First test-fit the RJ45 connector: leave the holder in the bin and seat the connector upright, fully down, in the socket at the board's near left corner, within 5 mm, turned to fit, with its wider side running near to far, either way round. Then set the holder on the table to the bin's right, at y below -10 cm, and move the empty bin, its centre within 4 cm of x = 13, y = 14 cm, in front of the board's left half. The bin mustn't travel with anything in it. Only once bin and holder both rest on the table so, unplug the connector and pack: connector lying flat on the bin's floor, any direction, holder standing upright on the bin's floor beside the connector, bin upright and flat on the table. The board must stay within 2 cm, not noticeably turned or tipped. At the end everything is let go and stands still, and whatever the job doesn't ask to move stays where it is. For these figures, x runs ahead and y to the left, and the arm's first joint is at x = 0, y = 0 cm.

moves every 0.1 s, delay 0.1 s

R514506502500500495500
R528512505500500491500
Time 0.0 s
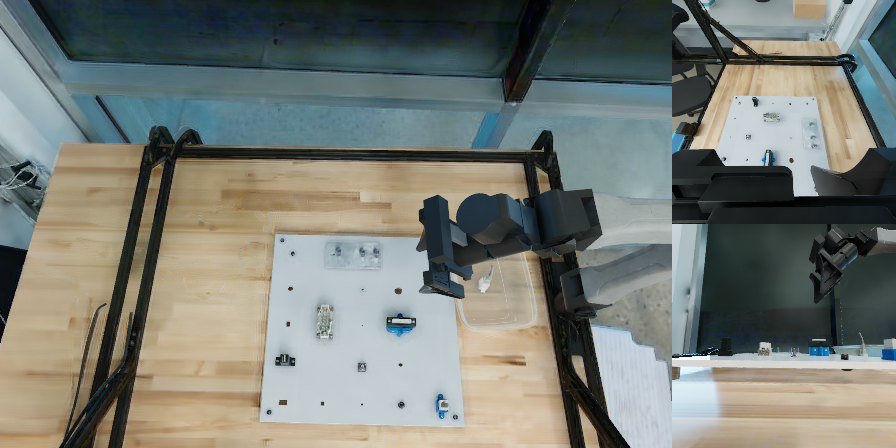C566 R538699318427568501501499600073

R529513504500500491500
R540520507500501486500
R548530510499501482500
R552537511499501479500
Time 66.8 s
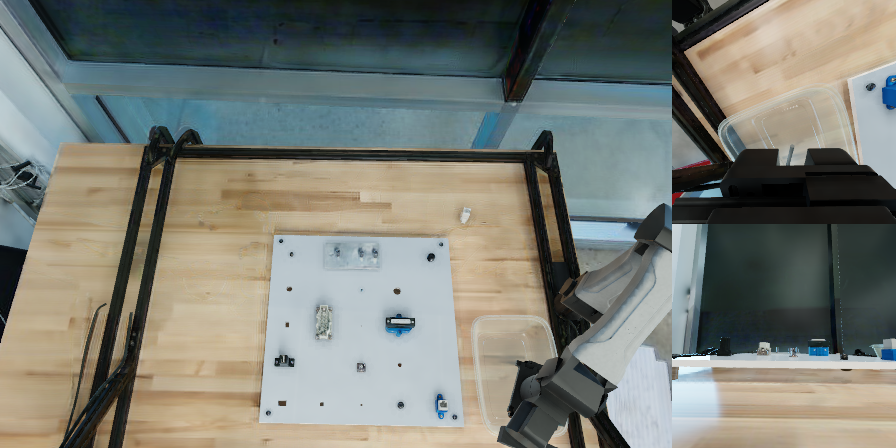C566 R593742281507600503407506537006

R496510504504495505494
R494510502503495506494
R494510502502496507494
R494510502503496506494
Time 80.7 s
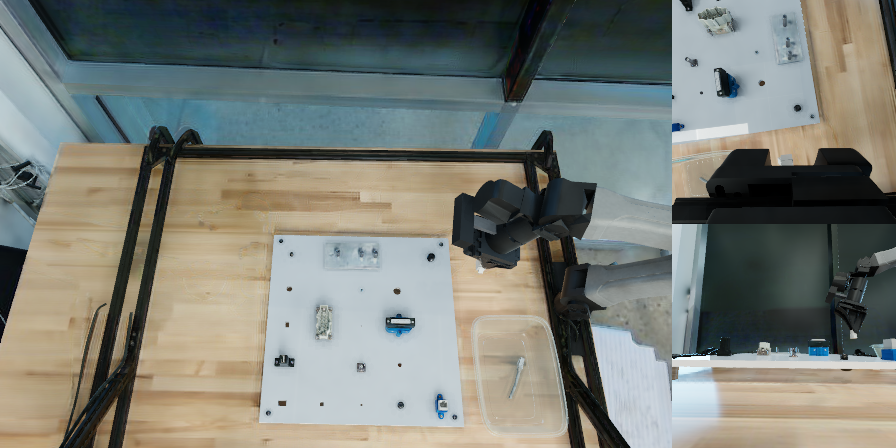C566 R576727327465594502516504599016

R518502468504503498490
R517503469505502499490
R516503470505501499490
R513503471505501500490
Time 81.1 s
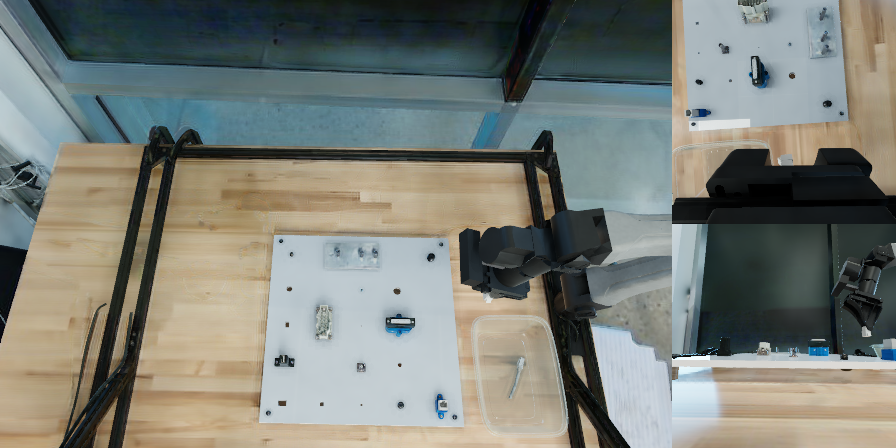C566 R577727312465594498506504600016

R511503472505501501490
R509503472504500501490
R506505472504500502490
R502507472503499503490
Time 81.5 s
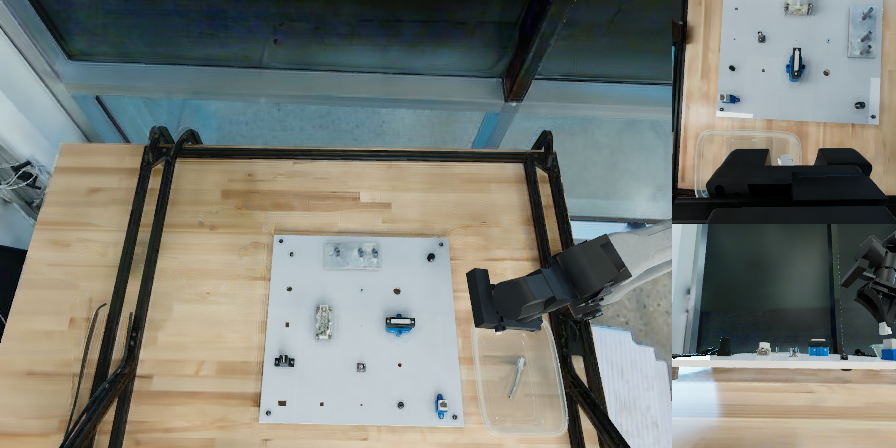C566 R580728298467594494495504600016

R497506470503499505490
R492514475502500507490
R489523481501501508490
R487519493501503508490
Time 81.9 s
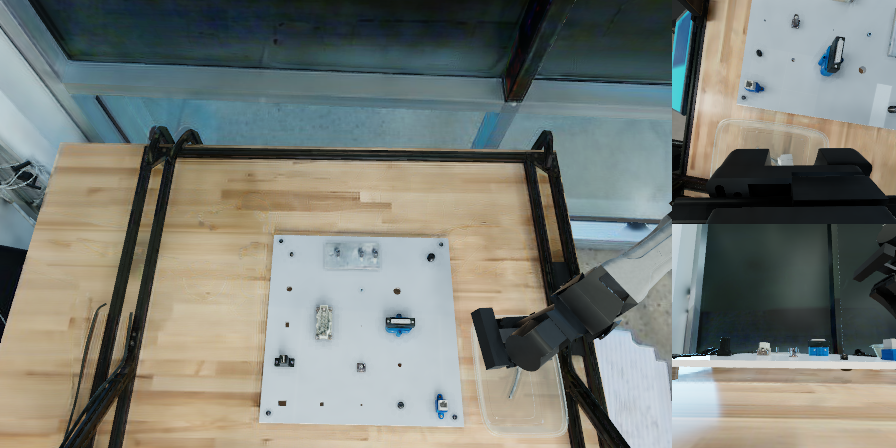C566 R583733287469595492485504599016

R488523501501504507490
R487522503501505507490
R488524505501504507490
R489517506502504506490
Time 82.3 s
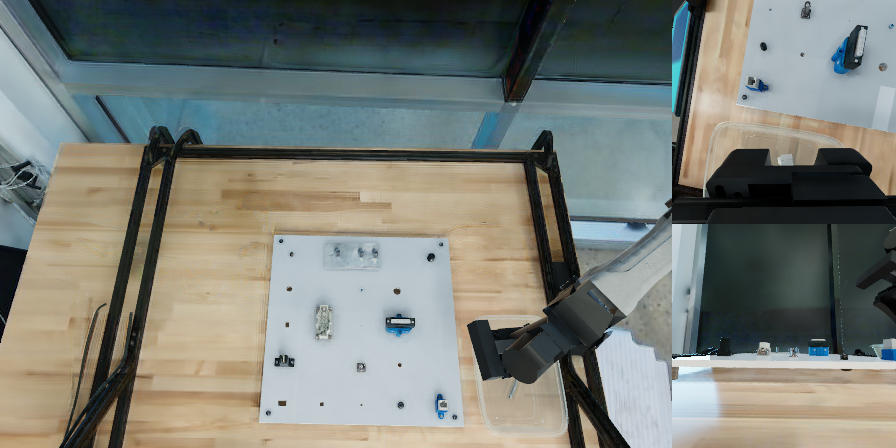C566 R582741286469595492485503599016

R490513506502504507490
R490511506502504506490
R493513508503504505490
R494513509503504504490
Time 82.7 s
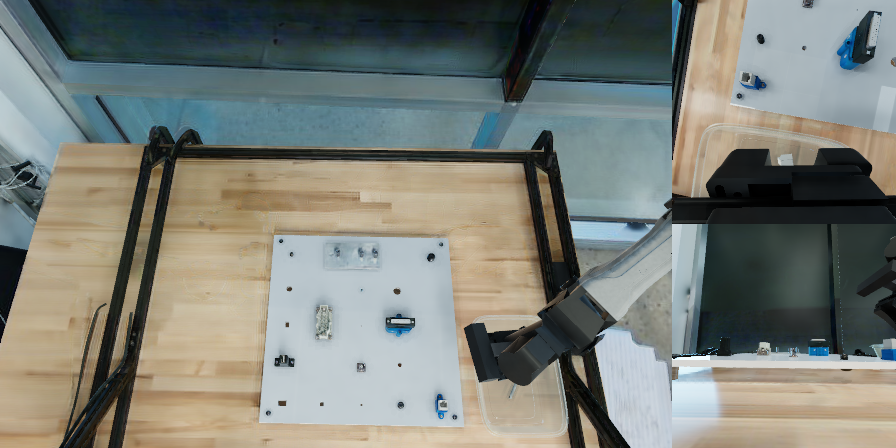C566 R582744286468595492485504599016

R495511510503504504490
R495510510504504504490
R496509510504504504490
R496509511504504504490
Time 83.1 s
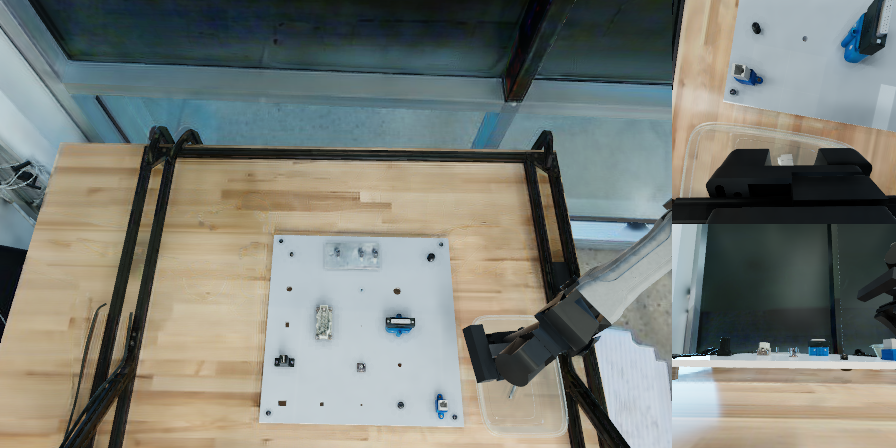C566 R583746287470595492485503599016

R496506510504504504490
R495504509503504504490
R494502509503504505490
R493502509503504505490
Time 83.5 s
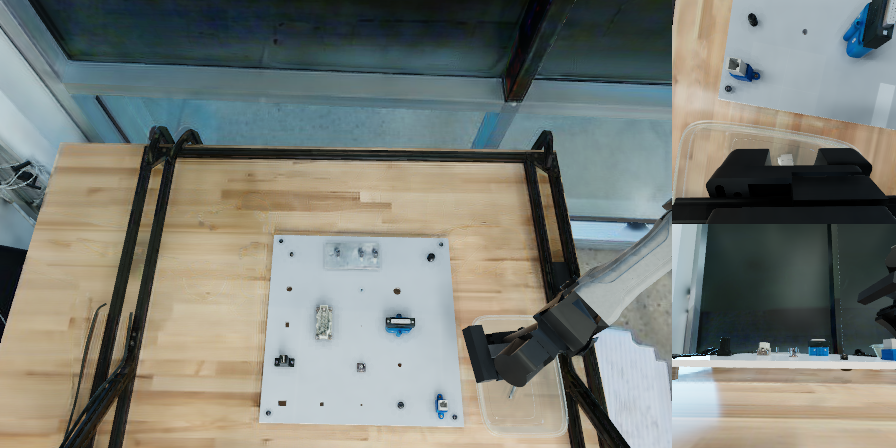C566 R583747287470595493485503599016

R494502509503504505490
R494502509503504505490
R495501507503503504490
R495499505501503504490
R495498502500502503490
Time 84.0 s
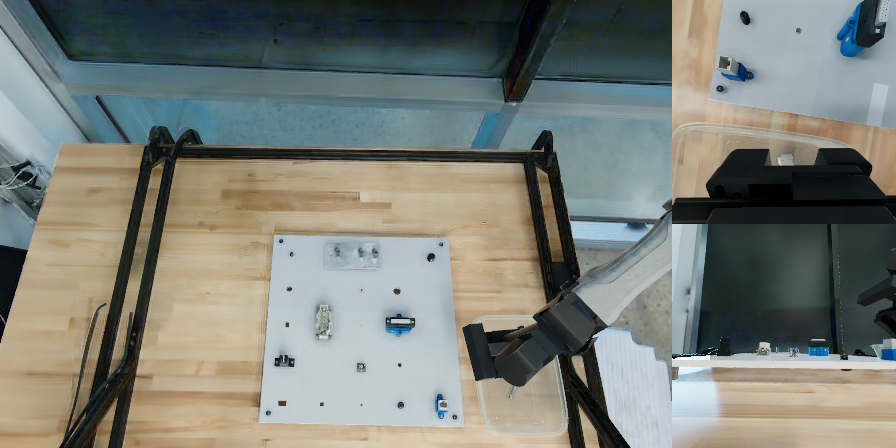C566 R583749289468595497487499599016

R497498501
R499498499
hold
hold
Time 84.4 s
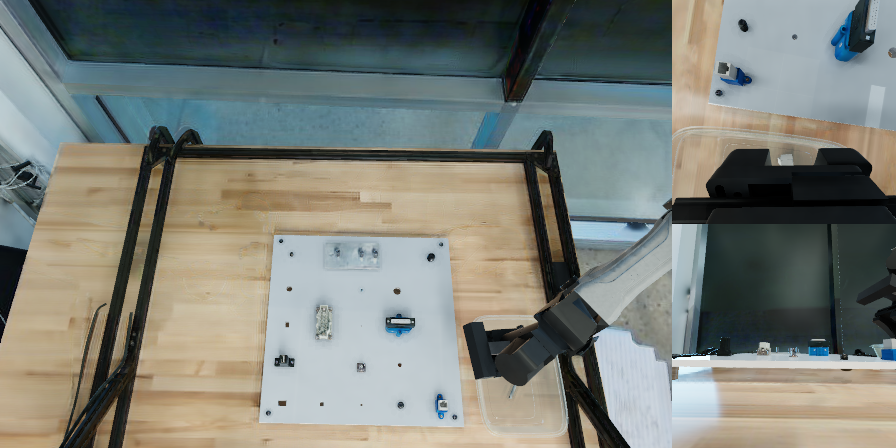C566 R582748289466594497488499599016

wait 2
R500499500500499500520
R500499500500499500520
R500500500500499500519
hold
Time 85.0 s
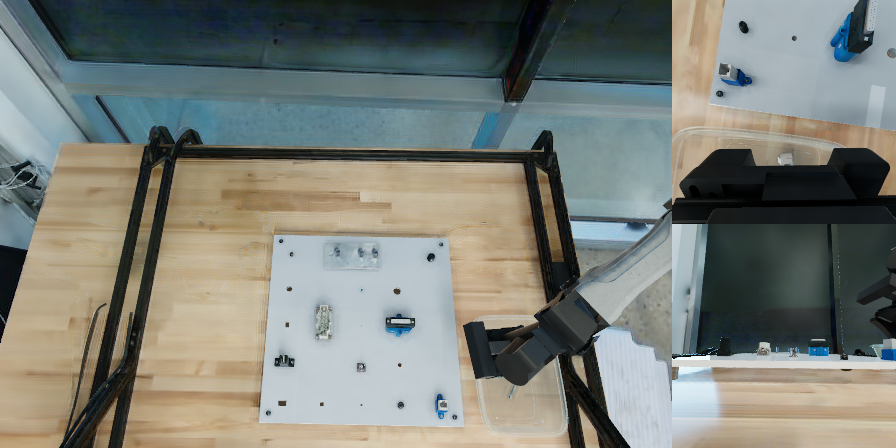C566 R582748289466594497488499599036

hold
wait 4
R505489503501500498500
R510477507503500496500
R510463506503501496500
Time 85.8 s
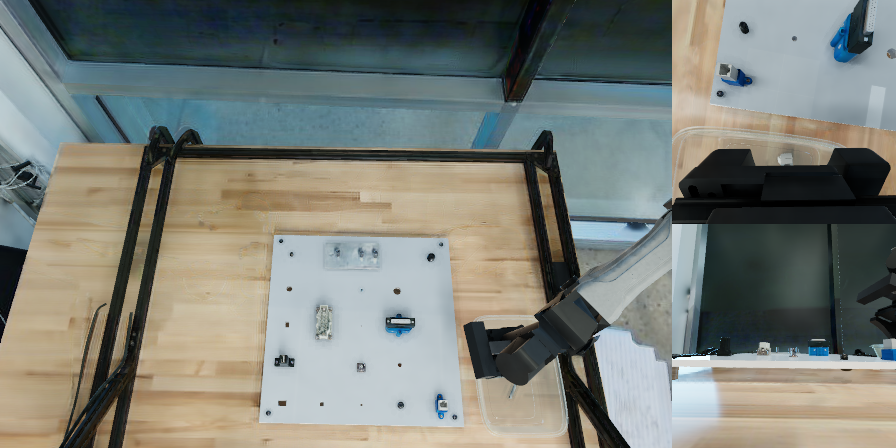C566 R582747289466594497488499599035

R509453504502502496500
R515449501502503497538
R523448500503504496538
R526453496503502496526
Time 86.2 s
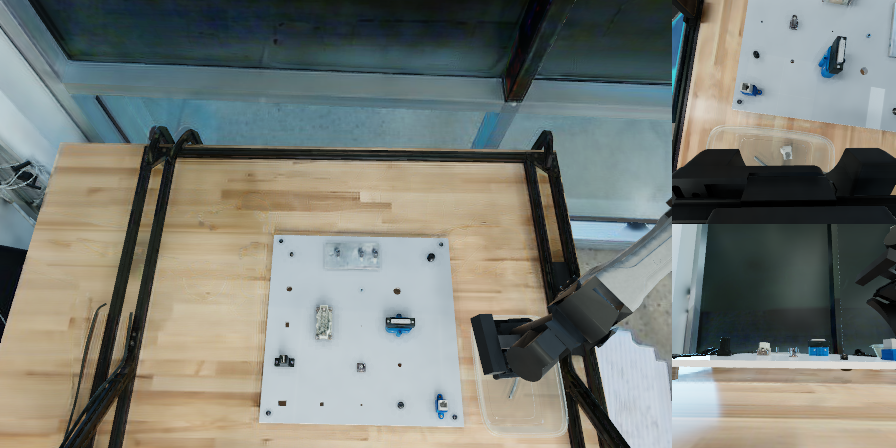C566 R582731287464593495488501599069

R523458494502500498500
R517475500503502497500
R513488506504503497500
R509496509504504497500
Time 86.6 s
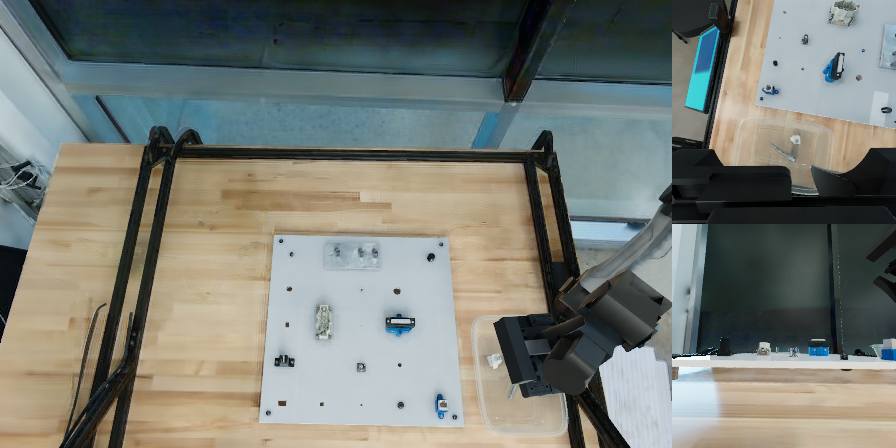C566 R586721283464593493486502599074

R507497508504503498500
R505497506503503498500
R504497505503502499500
R503496504
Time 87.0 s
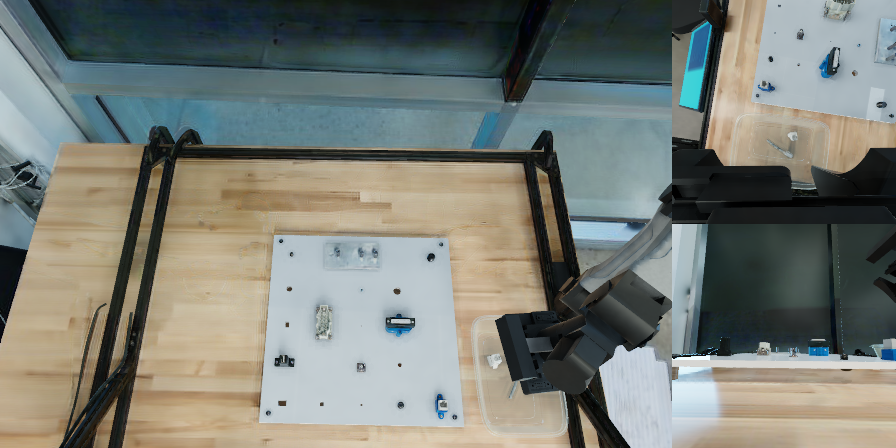C566 R587721285466594496487500599074

R501497502
hold
hold
hold
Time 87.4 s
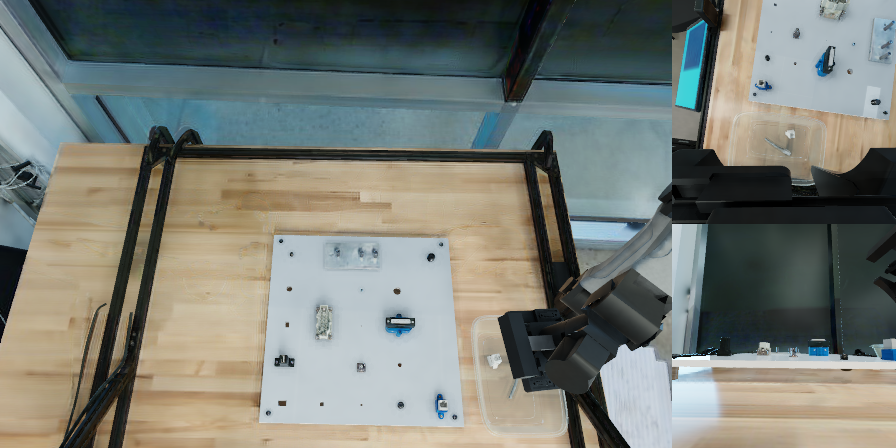C566 R588721286466594497488499599074

hold
hold
hold
hold
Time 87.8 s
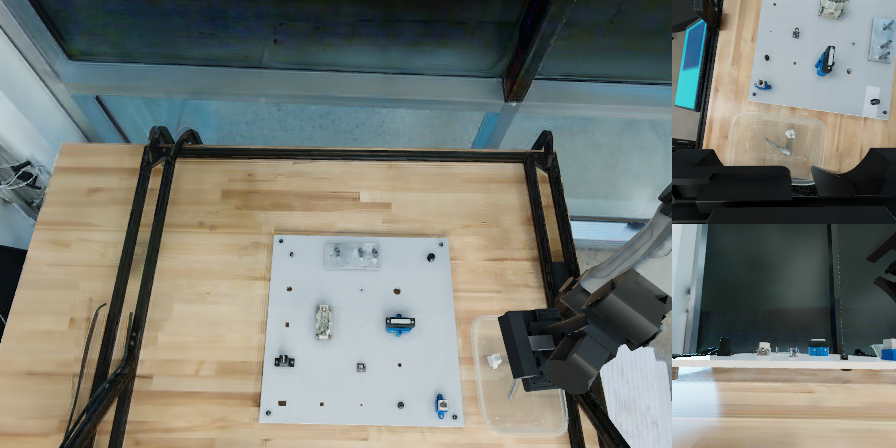C566 R588721286466594497488499599074

hold
hold
hold
hold
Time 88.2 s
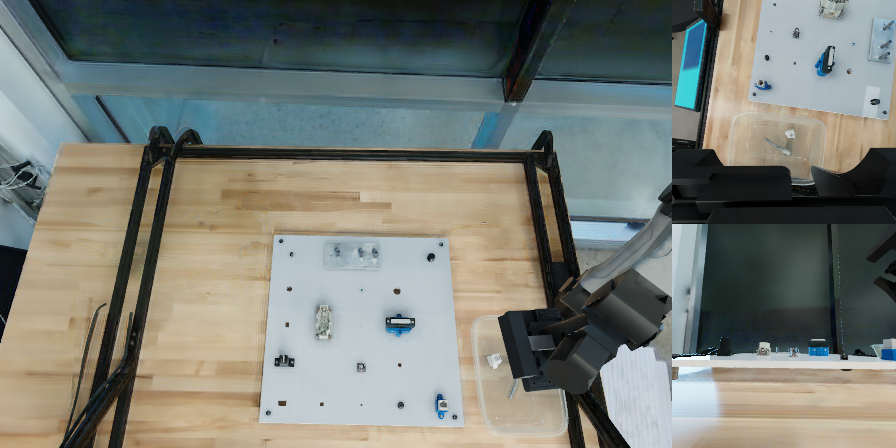C566 R588721286466594497488499599074

hold
hold
hold
hold
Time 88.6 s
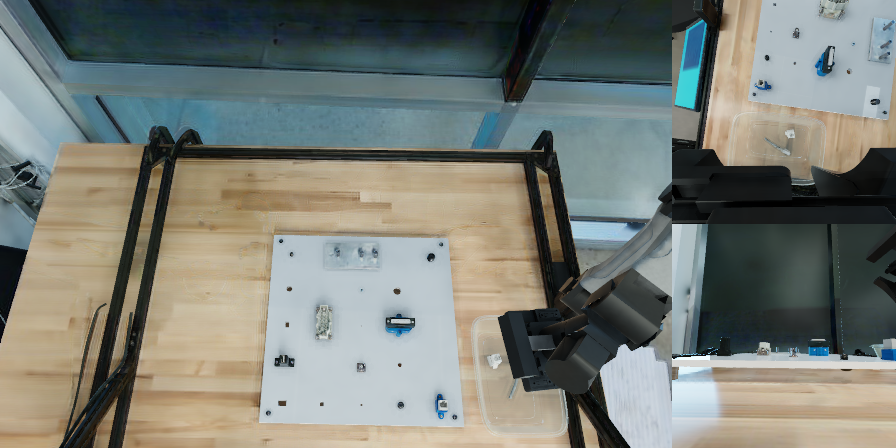C566 R588721286466594497488499599074

done
